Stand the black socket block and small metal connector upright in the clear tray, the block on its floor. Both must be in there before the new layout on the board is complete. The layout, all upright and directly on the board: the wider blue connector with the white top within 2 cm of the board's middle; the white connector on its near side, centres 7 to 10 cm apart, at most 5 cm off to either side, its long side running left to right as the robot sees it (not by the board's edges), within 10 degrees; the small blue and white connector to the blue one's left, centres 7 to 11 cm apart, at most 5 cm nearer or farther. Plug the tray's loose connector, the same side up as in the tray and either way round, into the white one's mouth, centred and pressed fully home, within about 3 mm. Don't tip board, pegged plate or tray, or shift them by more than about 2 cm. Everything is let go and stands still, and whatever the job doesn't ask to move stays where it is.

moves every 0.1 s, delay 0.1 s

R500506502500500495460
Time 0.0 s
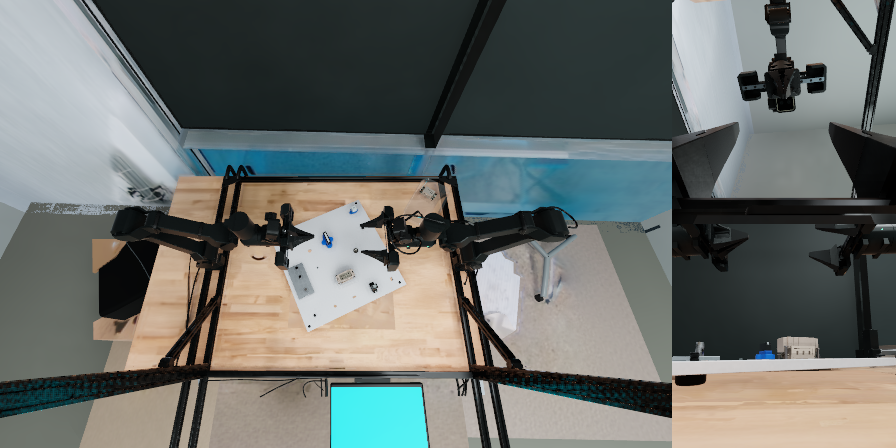C566 R517690321400503501499493400080

R500512503500500490460
R500527506501500477467
R501539509502500466487
R502547512502499459500
R503553513502499455500
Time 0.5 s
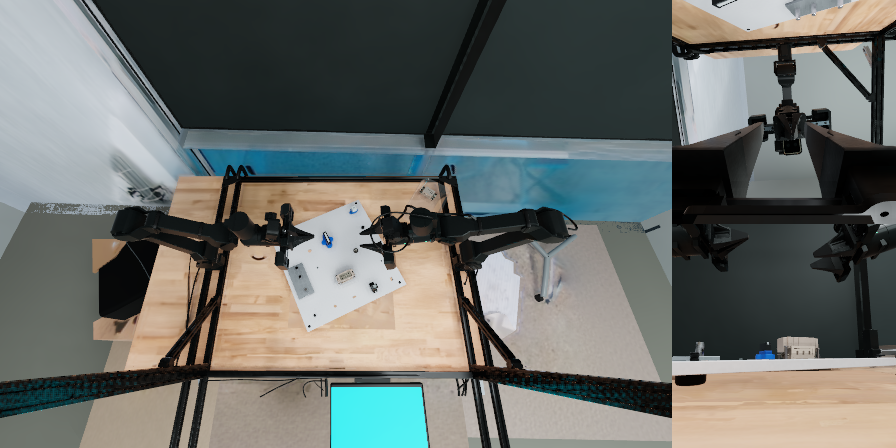C566 R518702324408538501497495400036

R504553513501499454500
R505554513501499454500
R505550513501499457500
R505545512501499460500
R504532508501499472500
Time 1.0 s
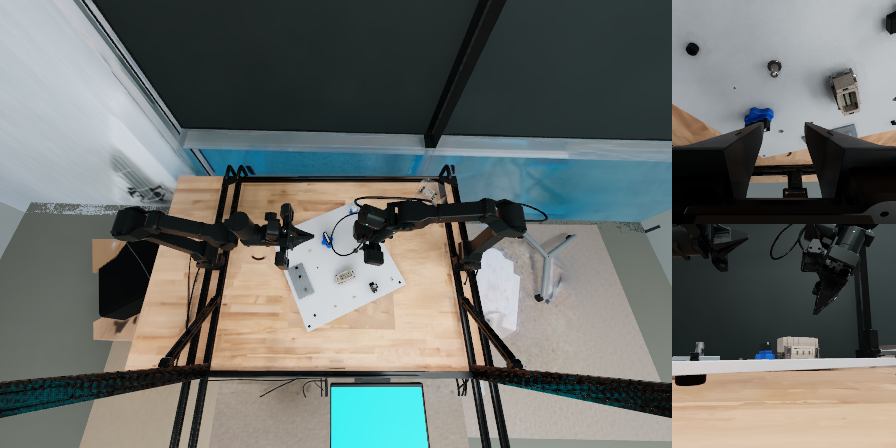C566 R520727330461592501497500400036

R503520505500499482500
R501509503500500492500
R500502501
hold
hold
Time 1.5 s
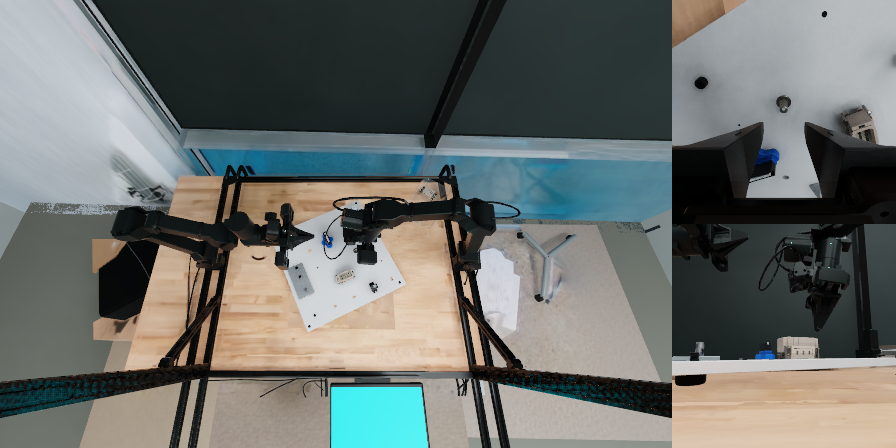C566 R521735332482598501498501400036

hold
R496504500
R492507501
R491522500
R492533500
R496532500
R499524500
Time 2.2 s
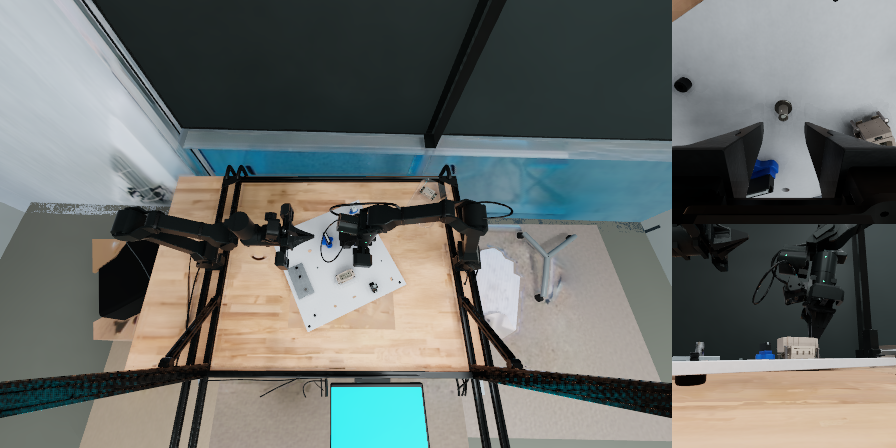C566 R518744333482598501498501400036

R500515500
R500510500
R500504500500500500464
R500502500500500500464
R500500500500500500477
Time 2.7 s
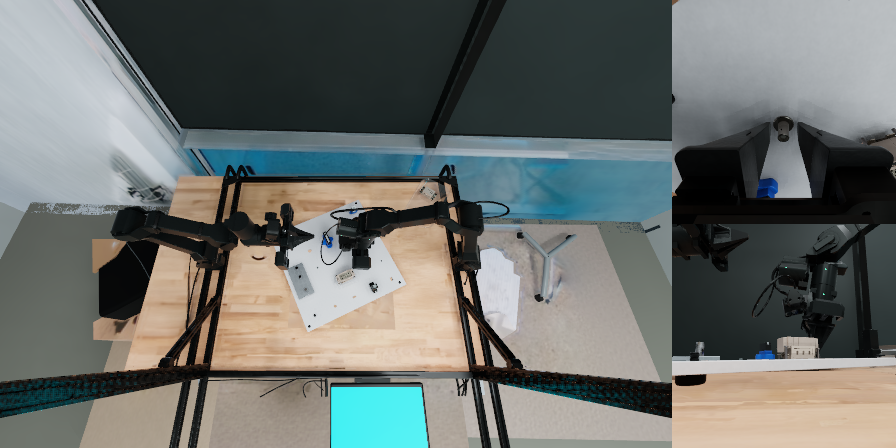C566 R518749333482598501498501400020

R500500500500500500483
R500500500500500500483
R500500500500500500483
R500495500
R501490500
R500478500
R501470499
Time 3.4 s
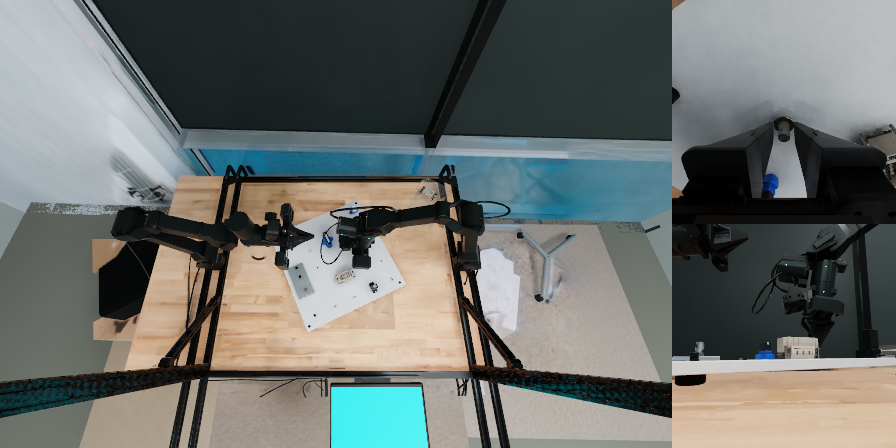C566 R518747333482598501498501400017

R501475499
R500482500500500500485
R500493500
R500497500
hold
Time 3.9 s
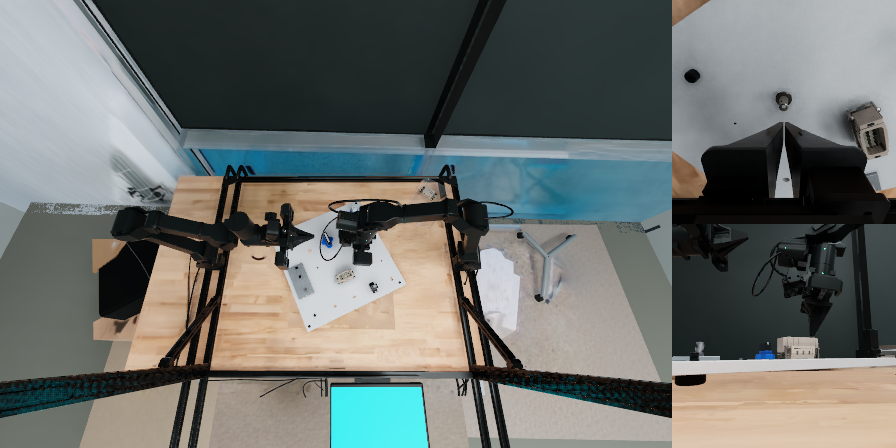C566 R518738333483598501497501400000

R500500500
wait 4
R504497502500500500536
R507495504500500500536
R518494512500500500527
R527495519500500500508
R532497523
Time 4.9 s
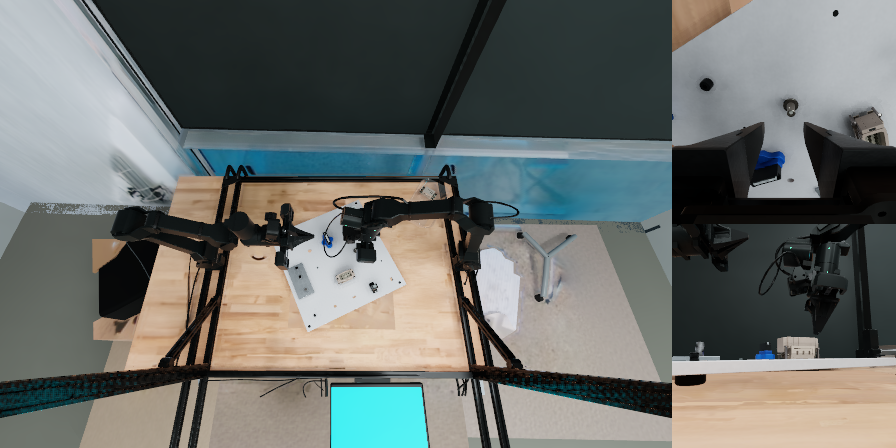C566 R523736336483598502497501400035

R532499522
R524500515
R515500510
R506500504
R502501501
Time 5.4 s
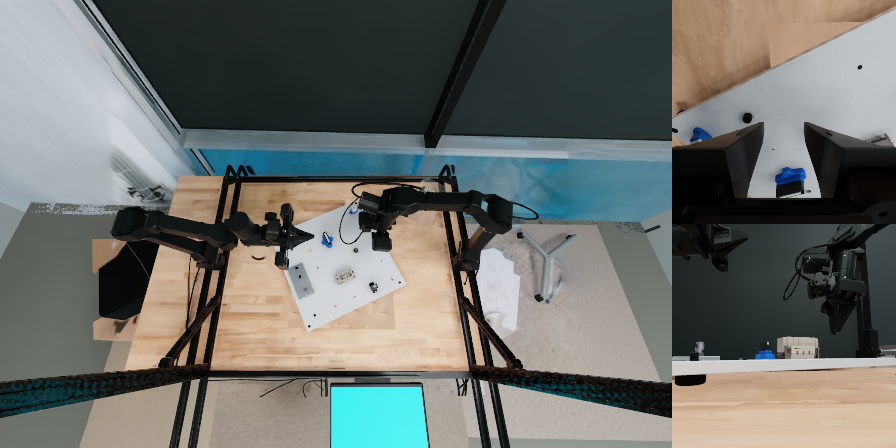C566 R534735344482598501497501400035

hold
hold
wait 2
R495499496499504498500
R491499493498509496500
R479501485497520493500
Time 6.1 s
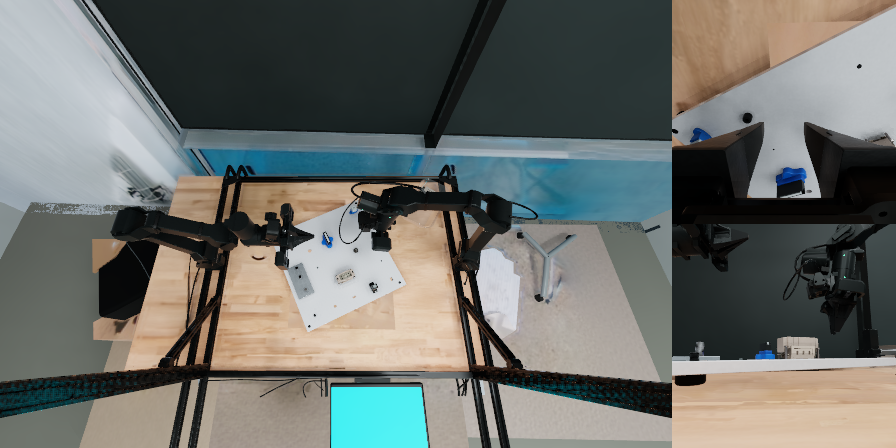C566 R533735343484599501494500400035

R469504479496529491500
R466513476496531491500
R469523478497529491500
R481525487499517494500
R491522495500507497500
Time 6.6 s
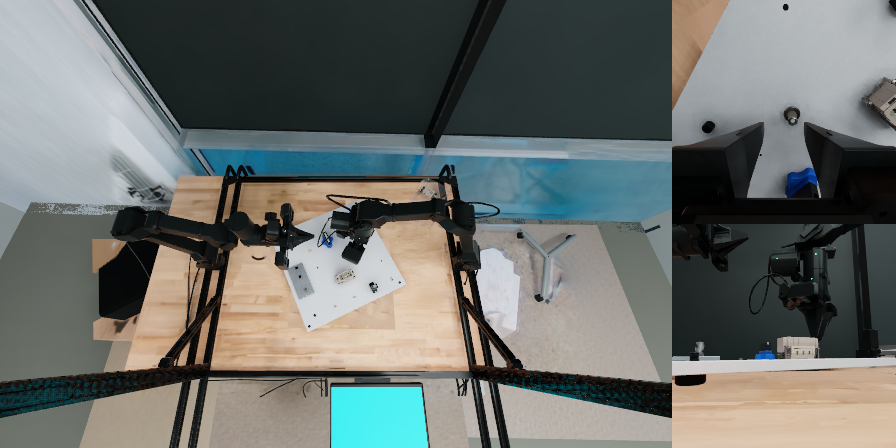C566 R520741333499600500451500413035

R498515500
R499510500
R500505500
hold
hold
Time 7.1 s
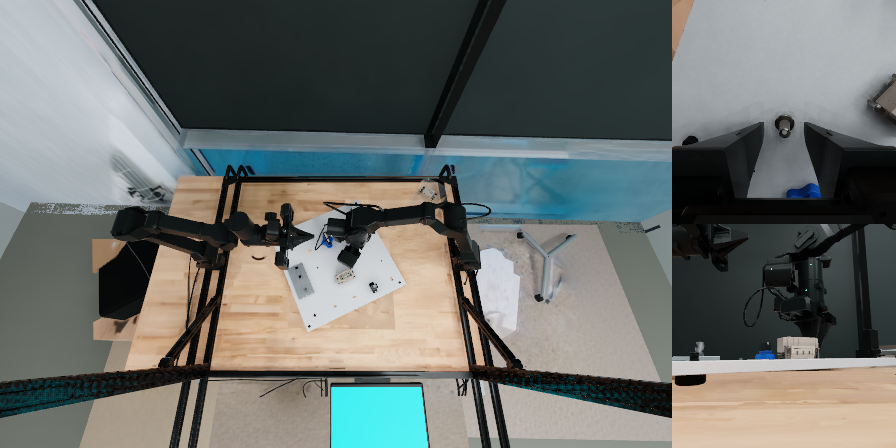C566 R519747332501600501449501414035

hold
R499502500
R498504501
R499505501
R500504500
R500504500
R500504501
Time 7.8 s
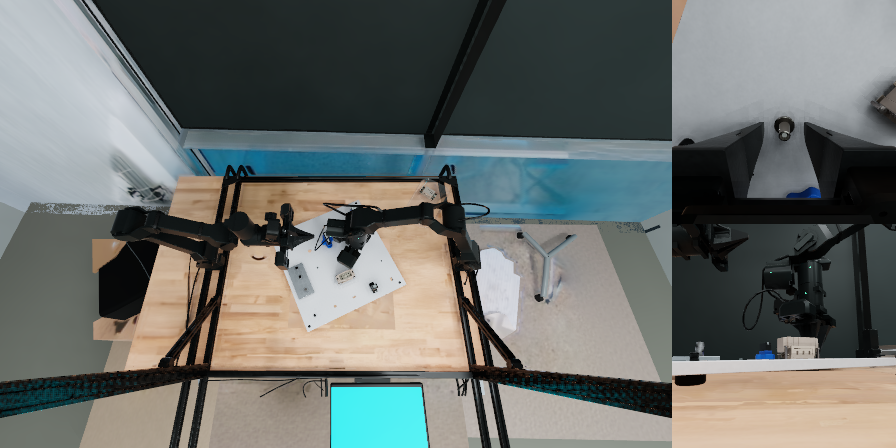C566 R518749332501600501449501414035

R500504500
R500504500
R500504500
R501504501
R500500500
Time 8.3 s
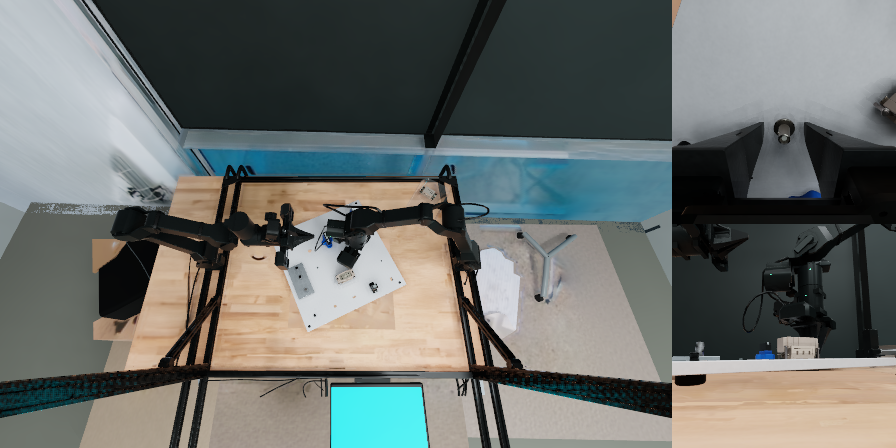C566 R518750332501600501449501414035

R500500500
hold
hold
hold
R500501501500500500465
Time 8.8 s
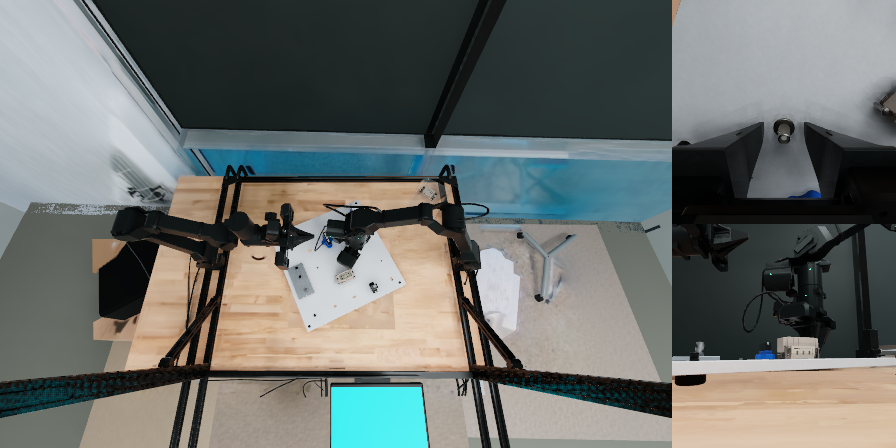C566 R518750332501600501449501414035

R500501500500500500465
R500501500500500500477
R501501500500500500483
R501501500500500500483
R501501500500500500483
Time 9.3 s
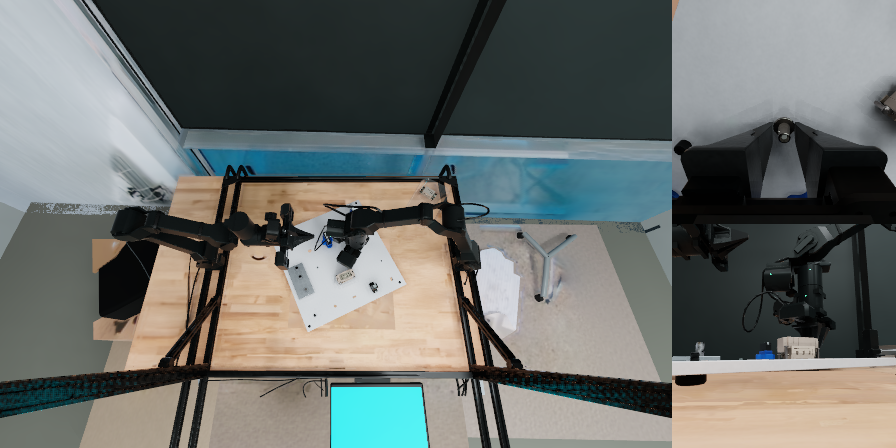C566 R518750333500600501448501414018

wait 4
R500499500
R500498500
R501497500
R500495500
R500492500
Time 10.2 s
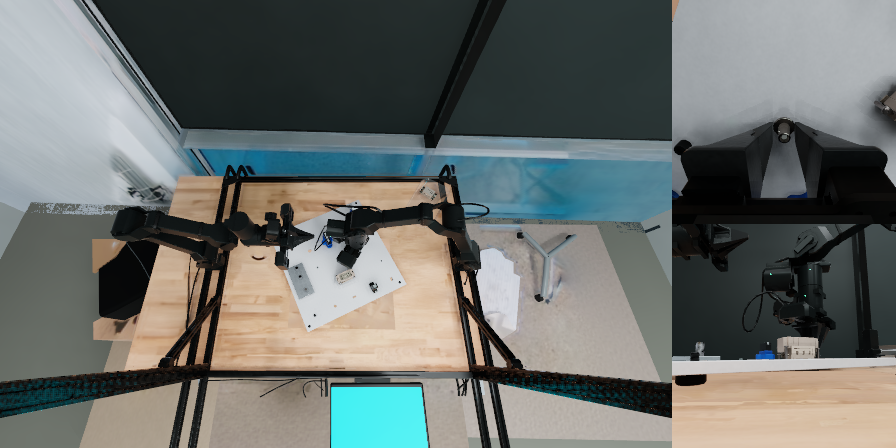C566 R518750333501600501448501414018

R500490500
R501486500
R500481500
R500479500
R500480500
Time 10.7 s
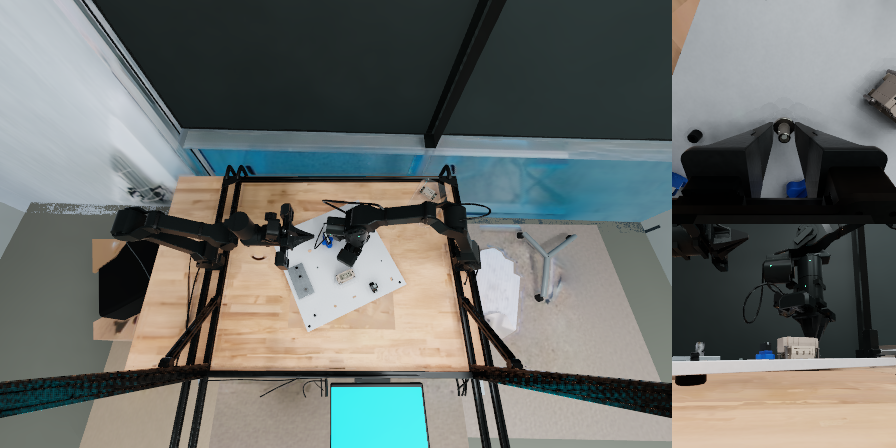C566 R518744333501600501448501414018

R500485500
R500489500
R499494500
R499497500
R500498500
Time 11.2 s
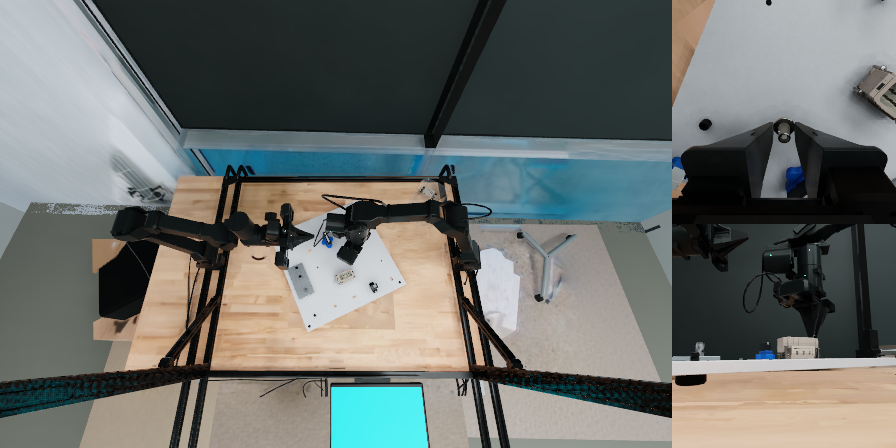C566 R518739333501600501448501414018

R500498500
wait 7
R506500503
R513500507
R529501516
R541501523
R553502530
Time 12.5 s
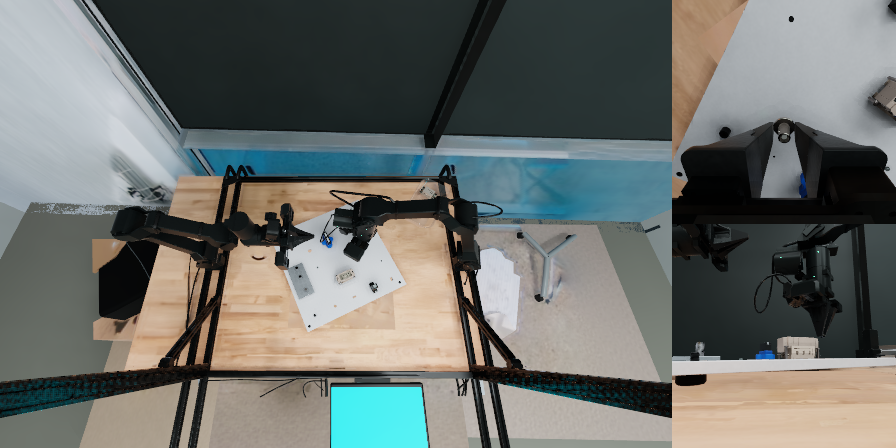C566 R526738337501600501448501415018

R558502533
R561502534
R560502534
R560502533501500499490
R560501533
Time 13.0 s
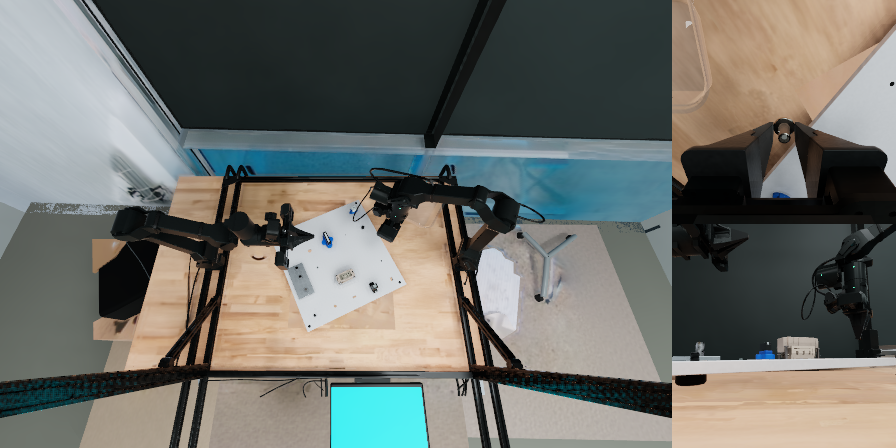C566 R555738353500600500448500415018

R560504533
R560508533
R547520526
R533531519
R515530509
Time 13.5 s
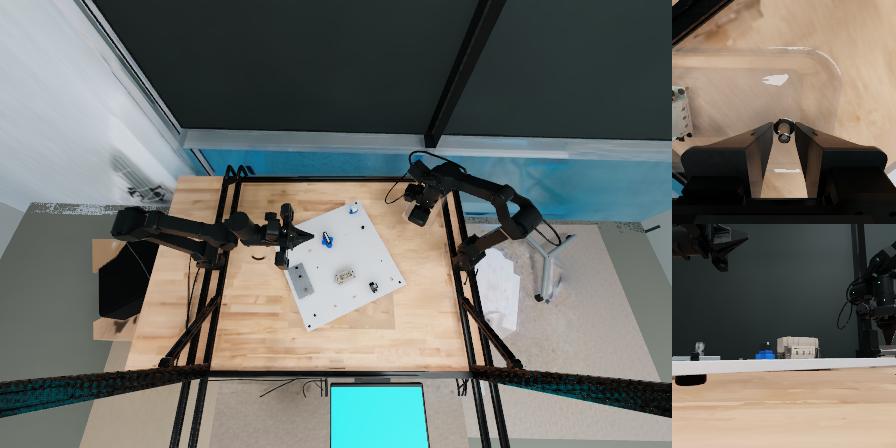C566 R582743368500600501448500414018

R506524504
R500516501
R500510500
R500504500
hold
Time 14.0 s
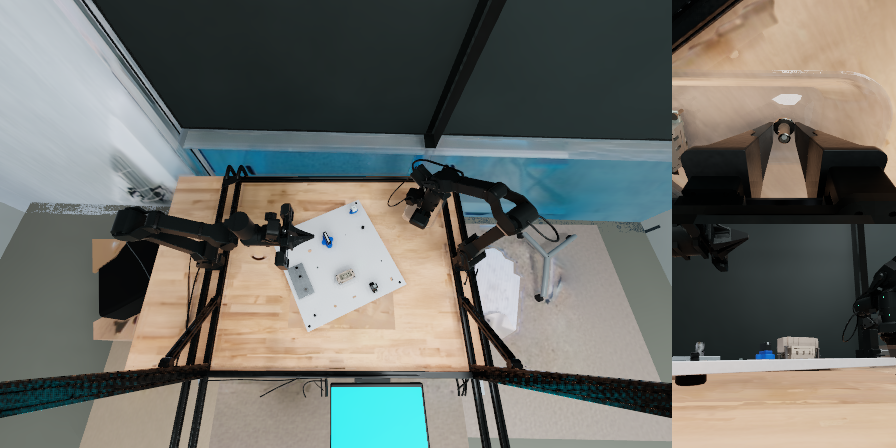C566 R584752370499600501448500414018

hold
hold
R499502500
R500504500
R500505500
R500505500
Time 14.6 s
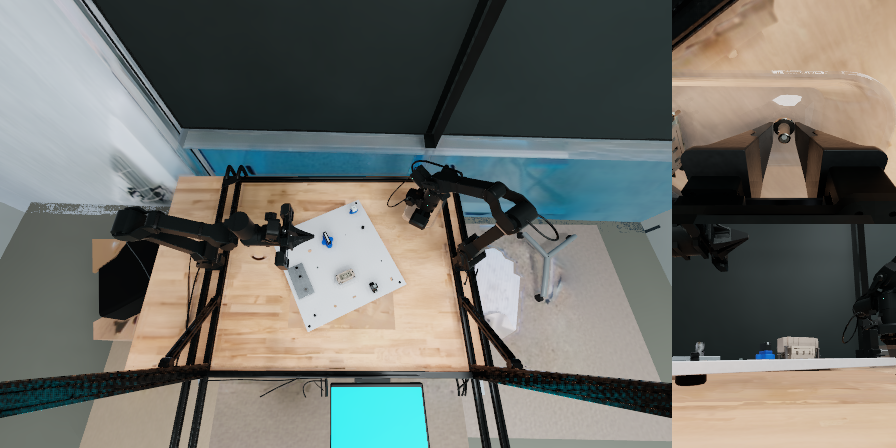C566 R584753370499600501448500414018

R500504500
R500504500
R500504500
R500504500
R500505500
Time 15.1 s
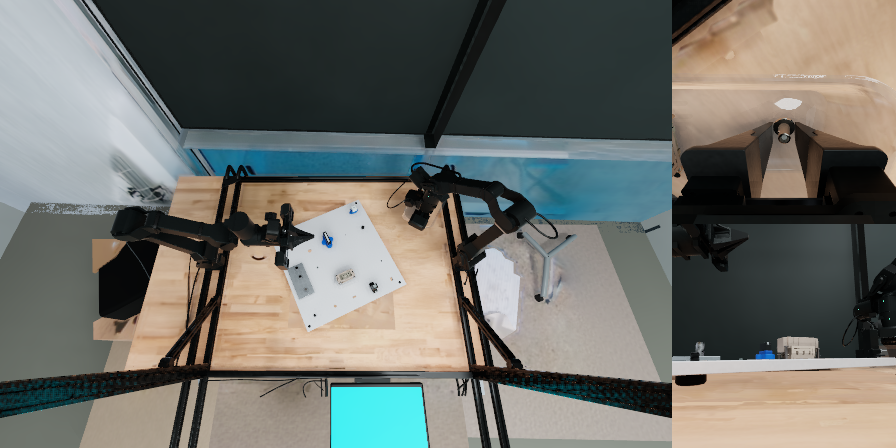C566 R584755370499600501448500414018

R500505500
R500504500
R500500500
R500500500
R500500500
R500499499
R500498500
R500499500
R500499500500500500515
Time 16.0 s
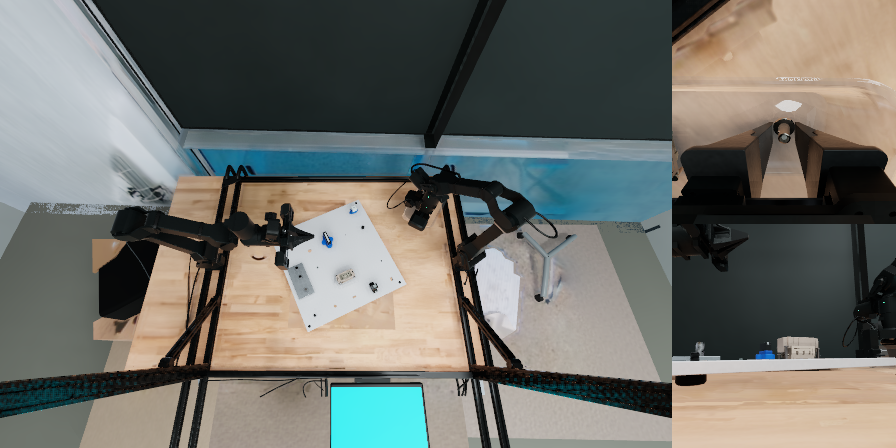C566 R584756370500600500448500414018

R500499501501500500515
R500500501501500500513
hold
hold
hold
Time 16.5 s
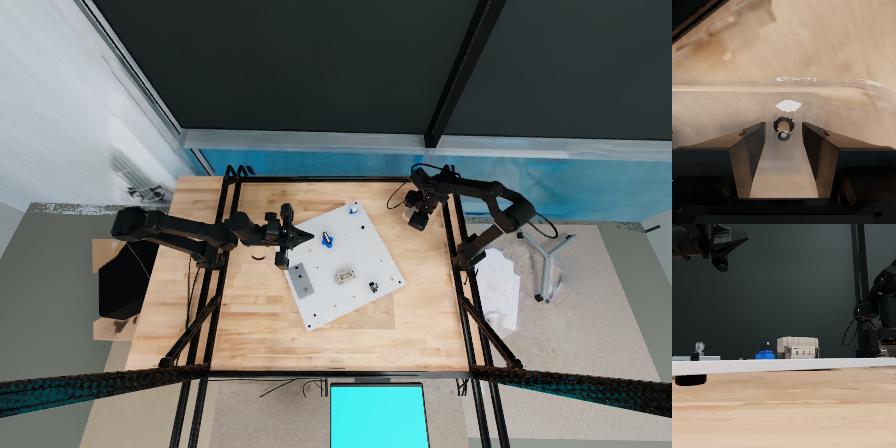C566 R584756370499600501448500414032

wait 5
R500493499
R500485499
R499466500
R499451498
R489452485500504501500
R480461472499508501500
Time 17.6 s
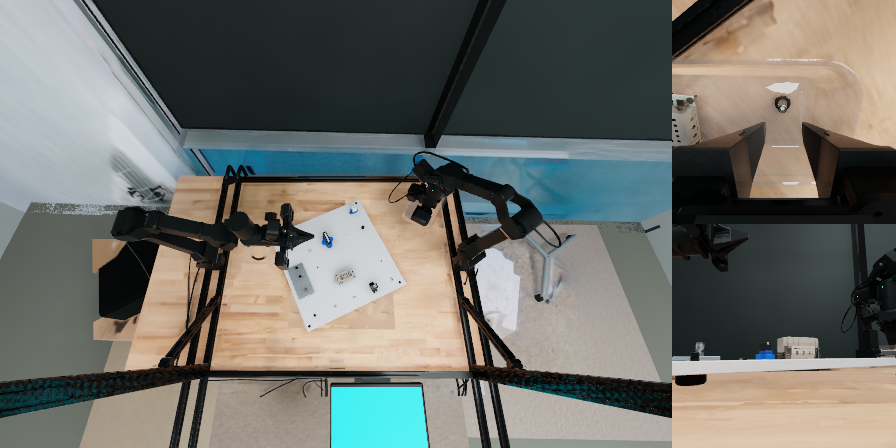C566 R583742369499600501448500415032

R468477457499512501500
R461488447499514501500
R457497442499515501500
R457498442499515501500
R457499442499515500500
